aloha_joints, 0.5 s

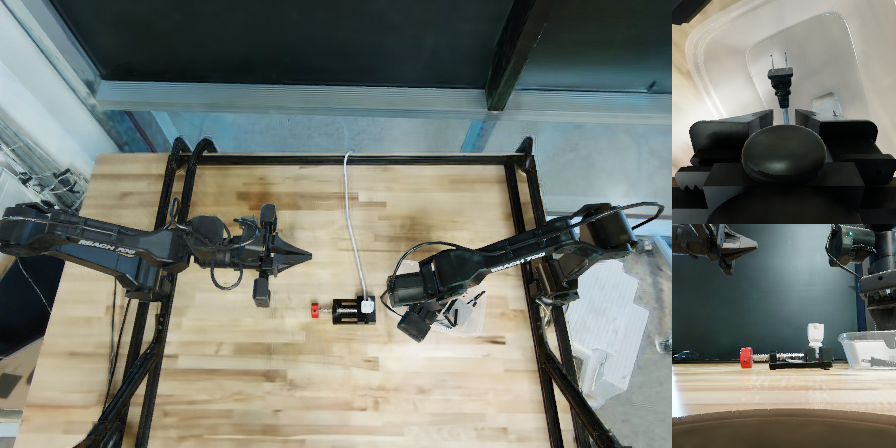R joints 9 97 60 -51 -1 -136, 288 47 48, 3 2 -100, -58 -81 -4, 19. Camera 467 295 1034, 2 -42 -91, -100 -2 -2
[0.158, 1.693, 1.044, -0.896, -0.015, -2.365, 0.24]

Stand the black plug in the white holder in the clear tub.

[0.143, 1.706, 1.019, -0.858, -0.037, -2.510, 0.25]
